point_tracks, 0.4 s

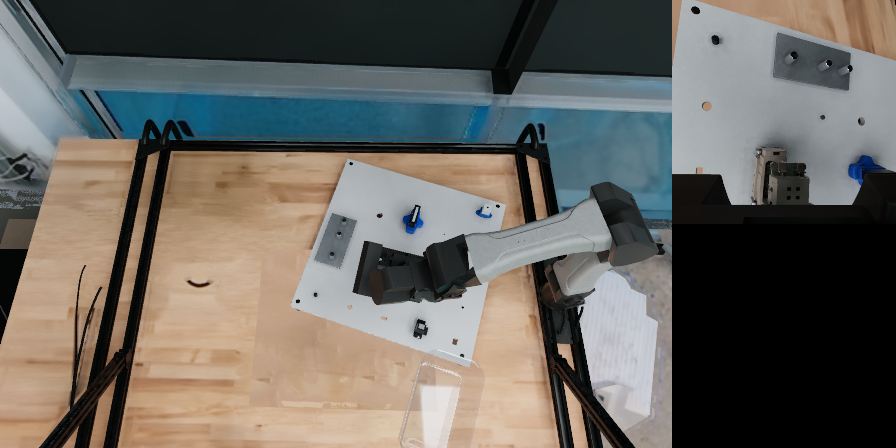R 139 104 978, -31 -1 95, 23 -97 6, 32. Camera 1037, 0 -42 -91
0: (436.7, 284.5, 0.864)
1: (403.4, 289.6, 0.977)
2: (409.1, 264.0, 0.980)

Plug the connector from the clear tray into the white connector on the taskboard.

0: (433.1, 288.3, 0.872)
1: (403.4, 284.6, 0.987)
2: (405.5, 274.8, 0.988)
